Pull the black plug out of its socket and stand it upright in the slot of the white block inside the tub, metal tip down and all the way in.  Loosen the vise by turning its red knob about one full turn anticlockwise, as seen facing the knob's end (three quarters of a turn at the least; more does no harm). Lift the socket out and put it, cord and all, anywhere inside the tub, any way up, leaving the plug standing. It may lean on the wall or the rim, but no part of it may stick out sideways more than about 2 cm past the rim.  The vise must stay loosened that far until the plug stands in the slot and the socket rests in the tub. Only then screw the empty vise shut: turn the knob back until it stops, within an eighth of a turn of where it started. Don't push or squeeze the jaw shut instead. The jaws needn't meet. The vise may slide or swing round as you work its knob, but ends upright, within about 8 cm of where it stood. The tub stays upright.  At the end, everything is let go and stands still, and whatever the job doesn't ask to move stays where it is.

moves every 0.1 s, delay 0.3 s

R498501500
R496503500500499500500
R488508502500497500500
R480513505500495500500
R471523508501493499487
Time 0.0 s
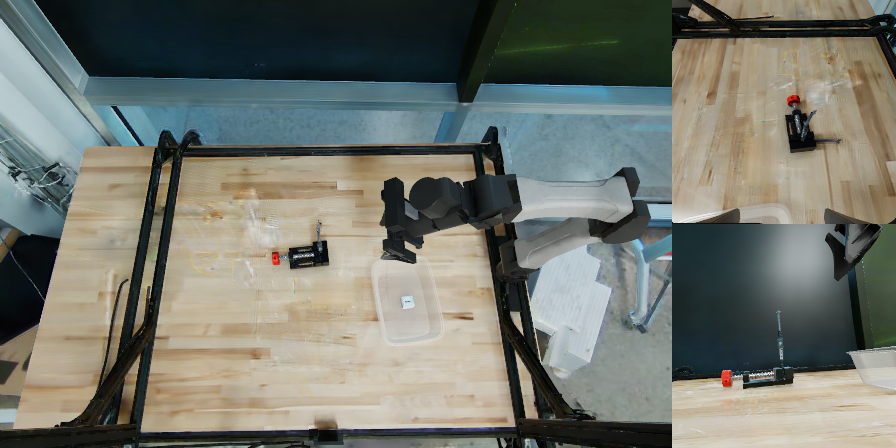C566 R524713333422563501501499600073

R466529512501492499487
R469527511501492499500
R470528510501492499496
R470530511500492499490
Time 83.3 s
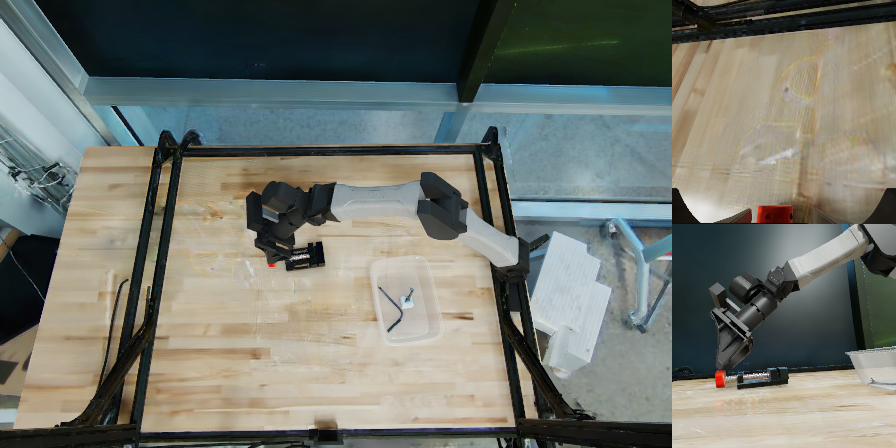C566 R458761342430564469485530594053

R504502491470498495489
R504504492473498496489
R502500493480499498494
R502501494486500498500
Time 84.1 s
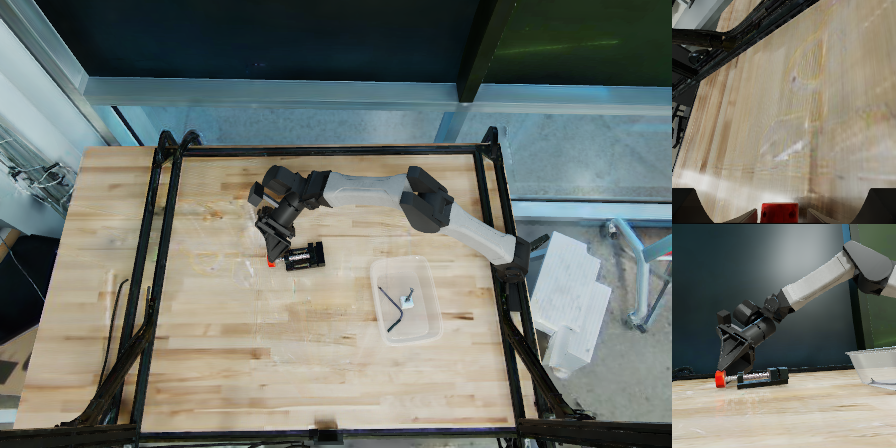C566 R459762339434550444489567573043

R504509498497500498500
R504508498497500498500
R504507498497500498500
R504507498497500498500
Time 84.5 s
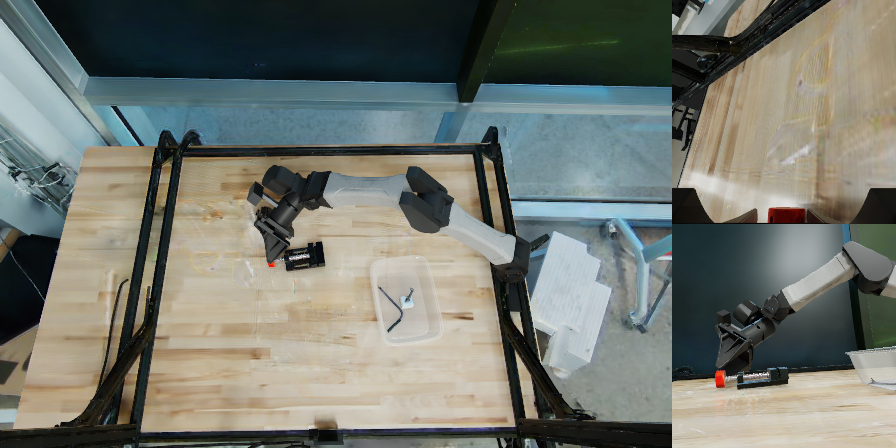C566 R458762339433548443488569571043

R504507498497500498500
R503507498
R502504499
R501502500
hold
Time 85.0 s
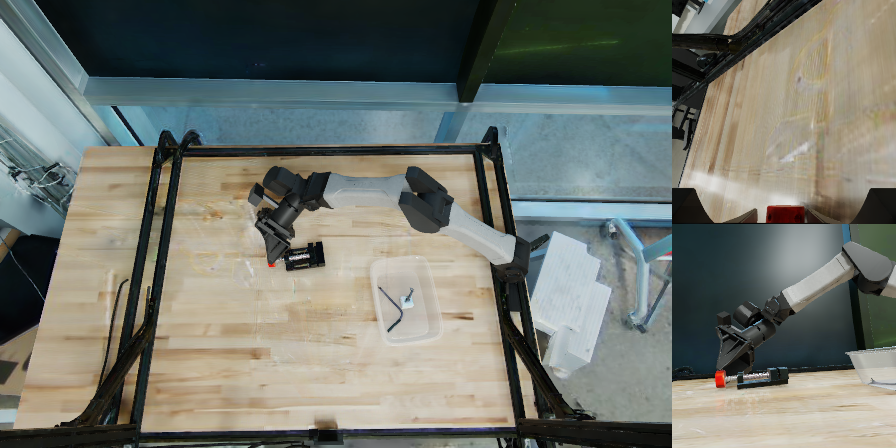C566 R459763338434548442489570570043

hold
hold
hold
R499501499
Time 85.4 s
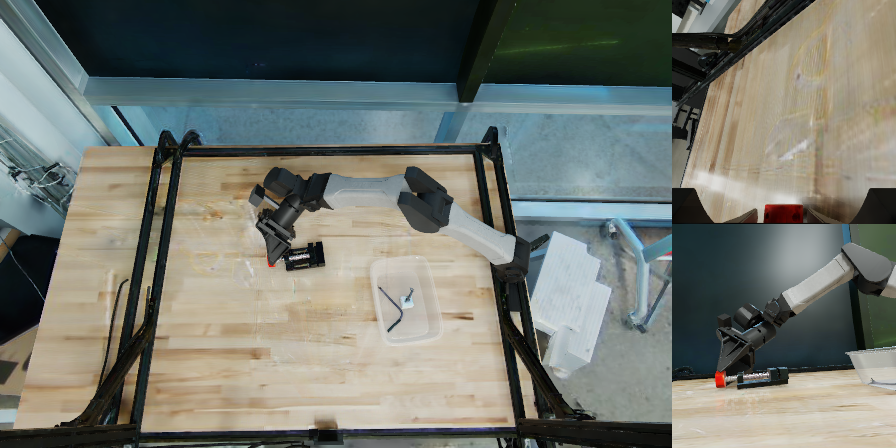C566 R459763338434547441489571569042

R498501497
R498501497500500500475
R498501498500500500475
R498501499501500500486
R498501499501500501487
R498501498501500501487
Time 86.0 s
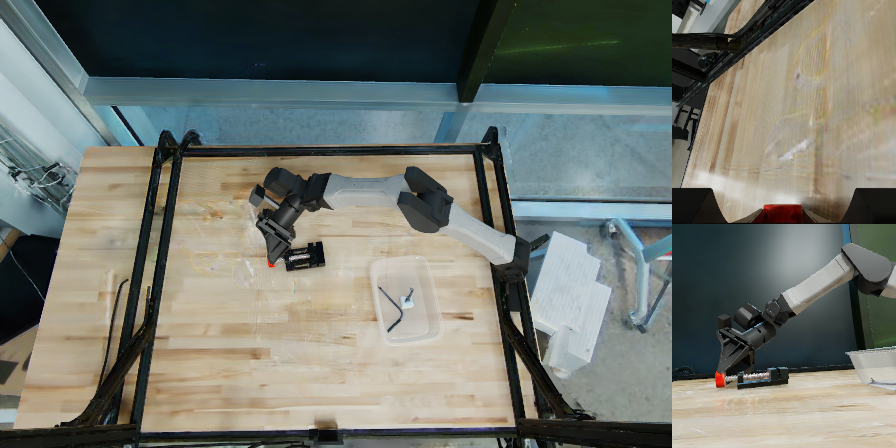C566 R459763338434547441490572569031

R498501499501500501487
R498501500502500501490
R498501501504500501490
R498501502508500501490
R498501503512499502490
R498501504518499503490
R498501505525498504490
R497500506530500505490
R496499507533501506490
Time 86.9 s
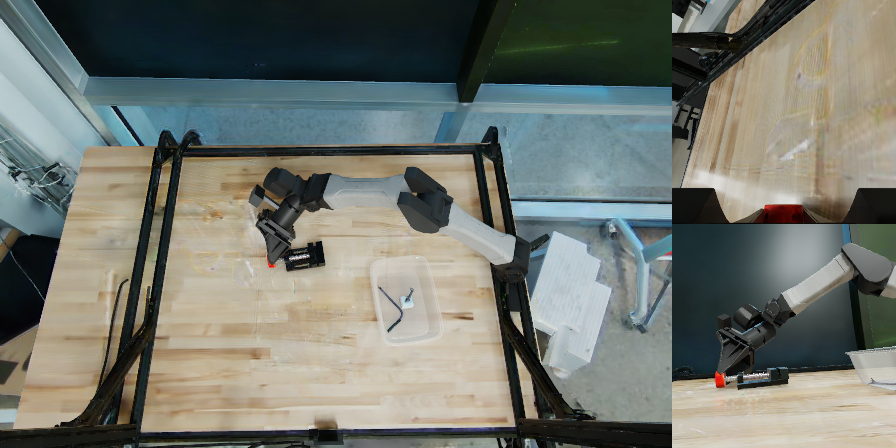C566 R459763338434547441487570570031

R498498508534502506490
R498497509534502505490
R498497509534503505490
R498496510533503505490
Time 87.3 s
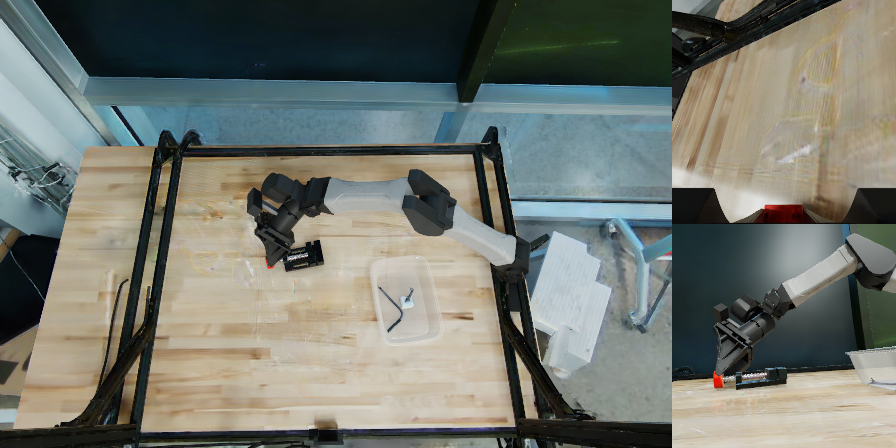C566 R458764338433556452482550584031

R499496510533503506490
R500495510532503506490
R500495510532504506490
R500495510532504505490
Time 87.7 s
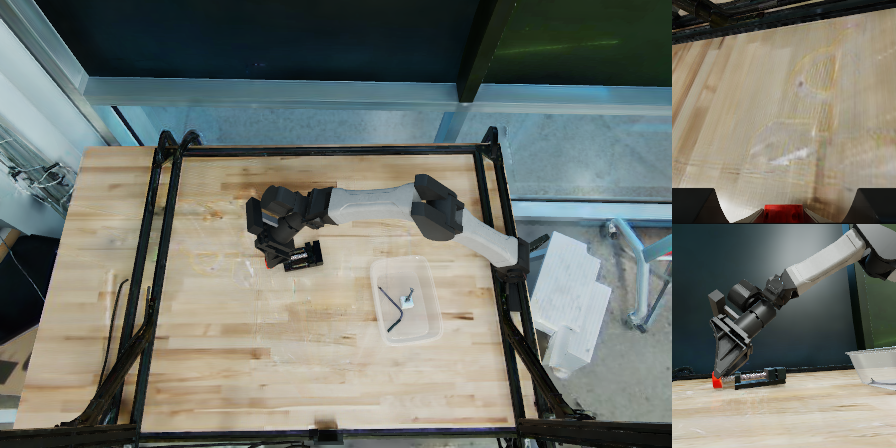C566 R458765338429564469480524595031

R500495510532504505490
R501494510531503505490
R502494509531503504490
R503494509530503504490
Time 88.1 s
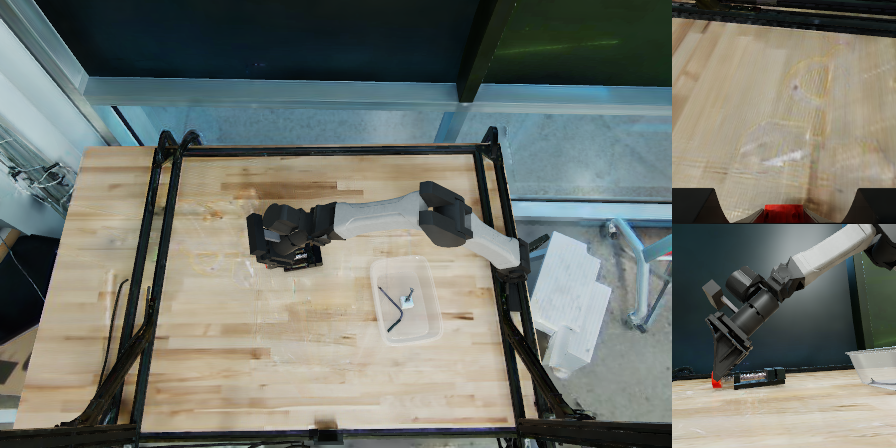C566 R457765339425566489481495598031

R504495509530503504490
R505495508529503504490
R505495508529503503490
R506495508528503503490
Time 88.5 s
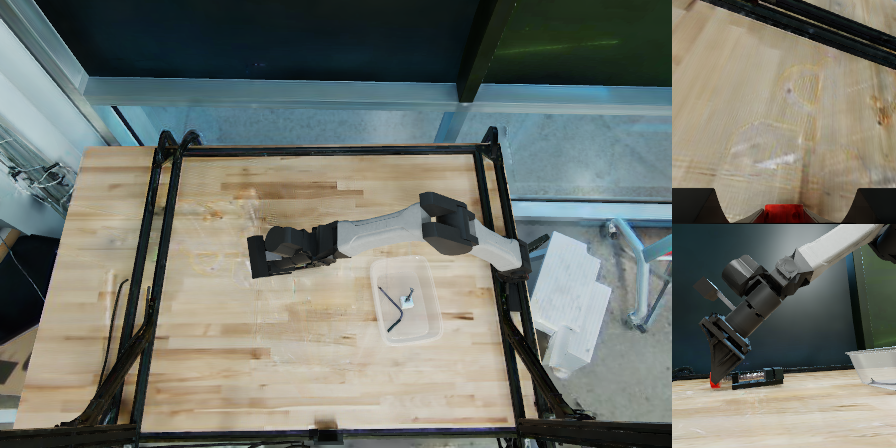C566 R456766339422562508483466593031

R506495507528503503490
R505495507529503503490
R504495507529503503490
R503495506528503504490
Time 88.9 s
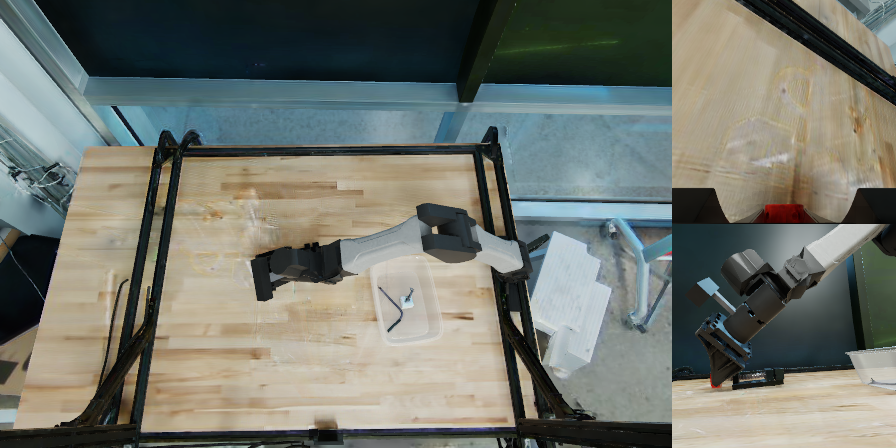C566 R457766340419554523485443581031

R503495505524503503490
R504496505520503503490
R504496504514502501490
R504497503509502500490
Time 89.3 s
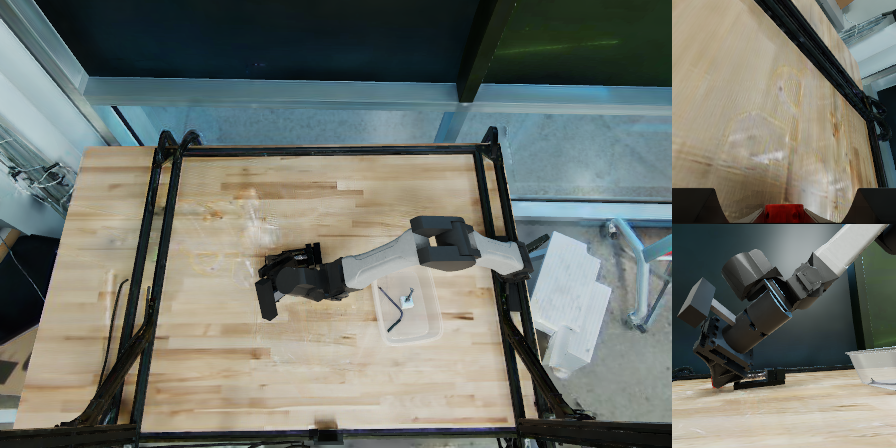C566 R457766341417543536487423563031

R503498503505502500490
R503498503504502499490
R503498503503502499490
R503499504503502499490
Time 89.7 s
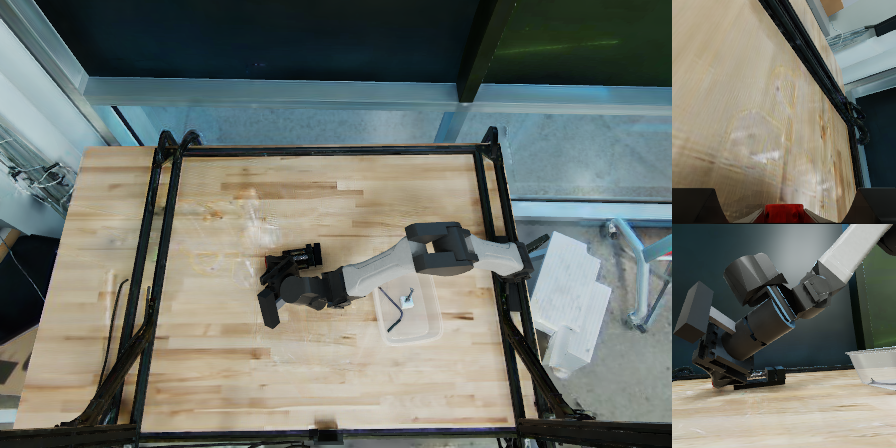C566 R457765341417538540489418556031

R503498503503502499490
R503498503503502499490
R503499503503502499490
R502499503
R502499502
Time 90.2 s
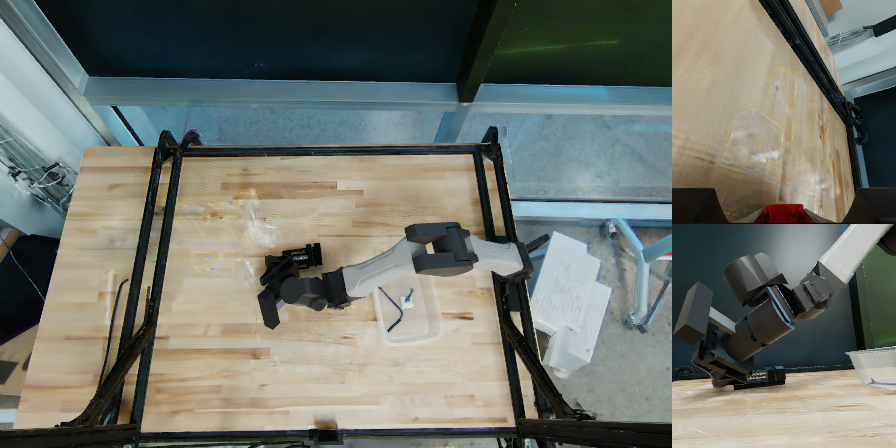C566 R457765341417538540489417555031

R501499502
R501499501
hold
hold
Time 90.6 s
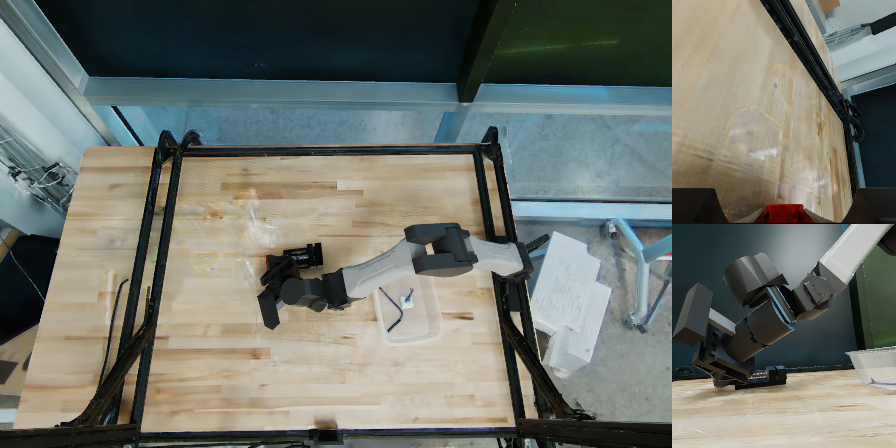C566 R458765341417537542490416554031

R500499500499499499490
hold
R500500499496499499490
R500500497494499499490
R500500497492499498514
R500500496490499498511
R500499496486499497512
R501499493483499496500
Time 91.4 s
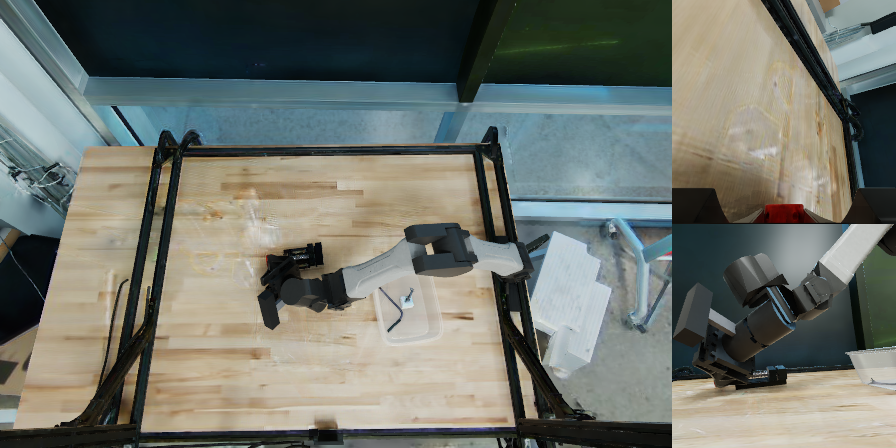C566 R458765342418538542489416554032

R503491492477499494506
R505483491473499493506
R509468491469499493508
R511452492468499495505
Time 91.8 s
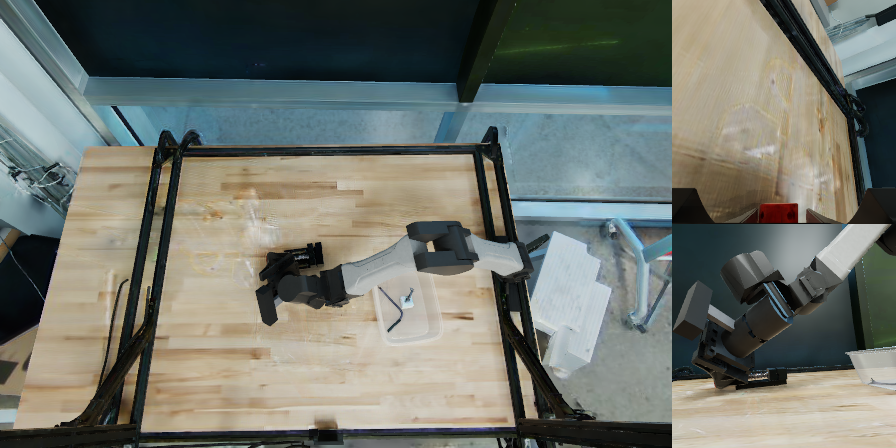C566 R458765342420543541488421560043

R507439495471499500505
R503431496474500504500
R499443496480500506500
R498460494485500506500
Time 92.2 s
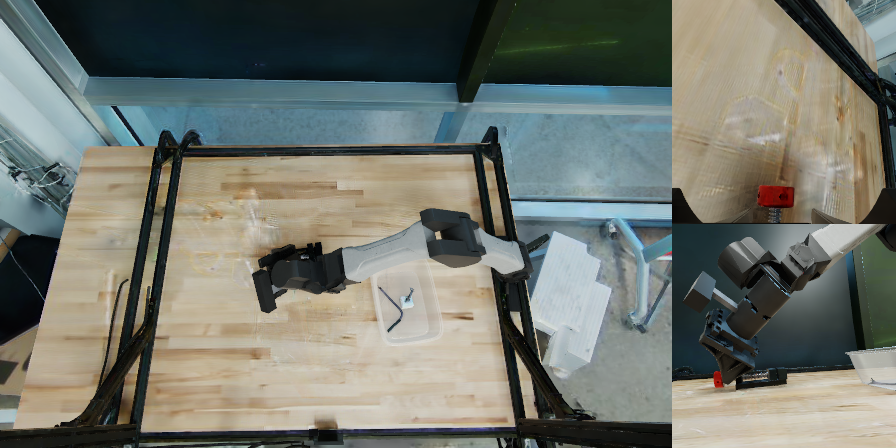C566 R463759342426560530481438576051

R499478492489499504500
R499486492491499503500
R497484493492499504500
R495482494492499505500
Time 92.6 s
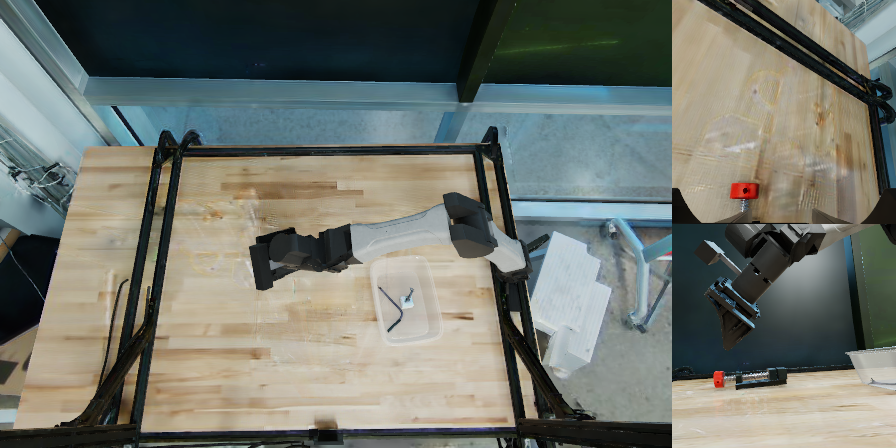C566 R463748343424561525484446583052

R494481494493500506500
R494480495493500506500
R494480496494500506500
R495481498496500506500
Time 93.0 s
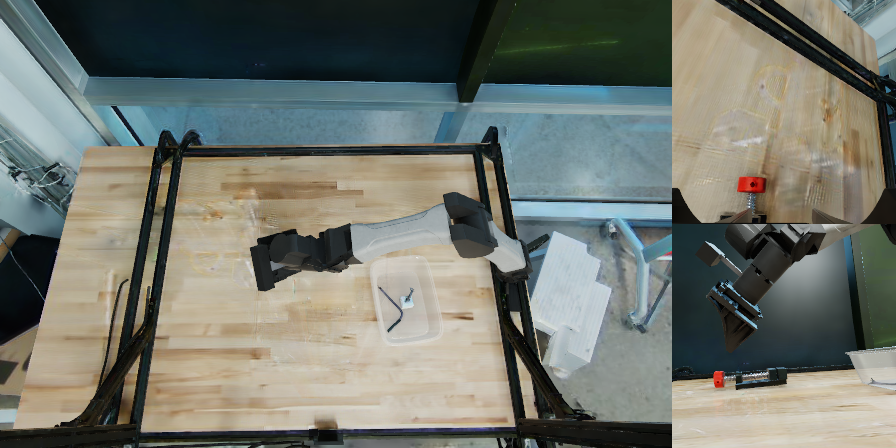C566 R464749342426563523482448584052

R496484499497500505500
R497490500499500503500
R497497500
R498502500
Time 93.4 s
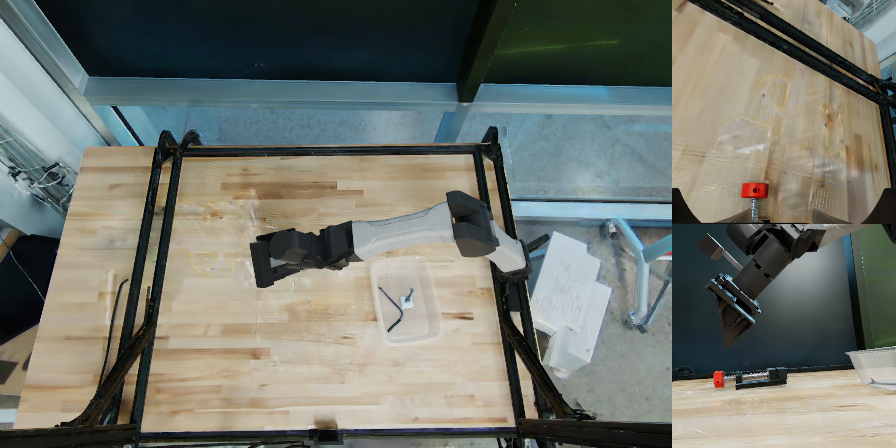C566 R463744341423561520485452586052

R500504500
R500504500
R500504500
R500504500
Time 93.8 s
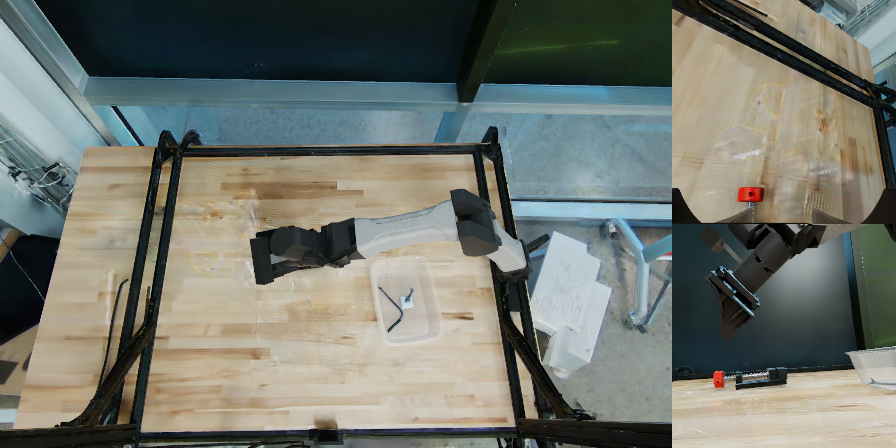C566 R462743341422559520486452587052

R500505500
R500505499
R501505500
R501505500
R501505500
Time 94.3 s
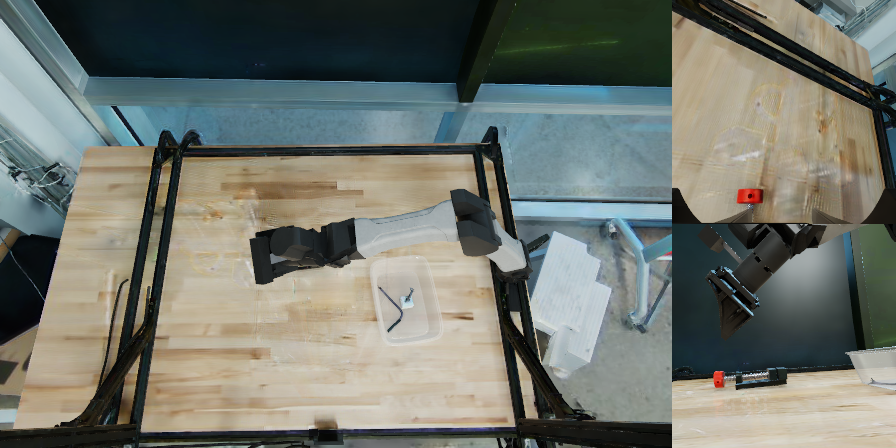C566 R462742341422559520486452587052

R501505500
R501505500
R501505500
R501505500
R501505499
R501505499
R501505500
R501504500
R501504500
R500503500
R500503500
R500502500
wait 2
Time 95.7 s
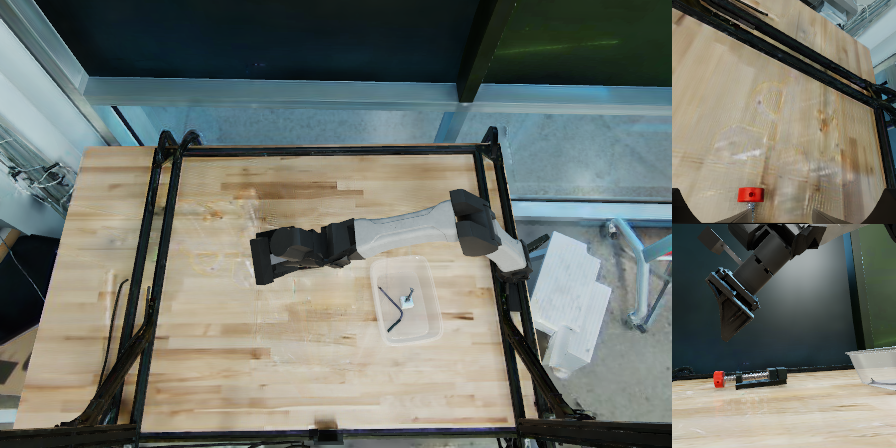C566 R462743341422559520486452586052

done
